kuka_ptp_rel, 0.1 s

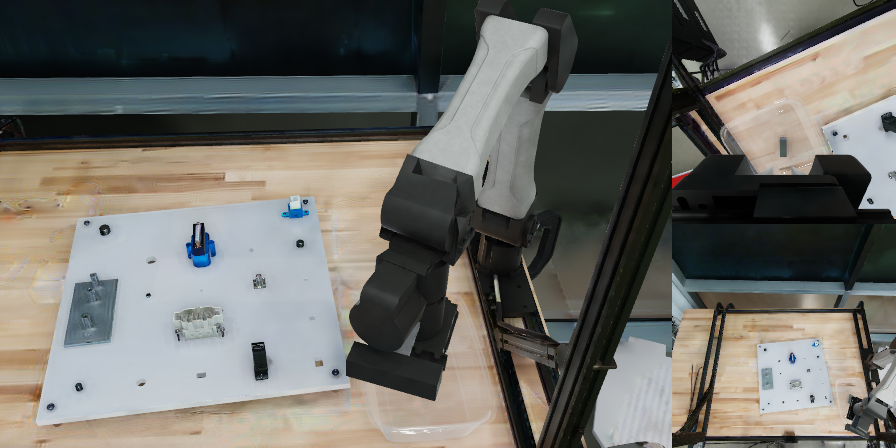R joints 57 98 73 -66 0 -11, 148 211 96, -1 0 -100, 93 -37 -1, 26. Camera 264 754 762, -2 -76 -66, -100 3 0

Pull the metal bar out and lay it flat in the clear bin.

PTP_REL {A1 0.09, A2 0.10, A3 0.08, A4 -0.17, A5 -0.01, A6 0.10}
GRIP(27.0)
